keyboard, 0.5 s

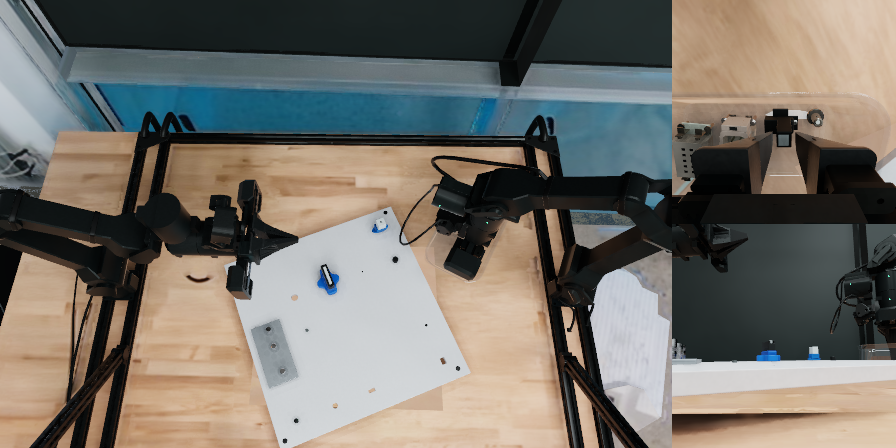R 270 966 388, 0 100 0, -49 0 -87, 20. Camera 1014, -1 91 42, 100 1 0

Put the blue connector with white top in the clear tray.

> a33 r58 s6 q4 j1 x1
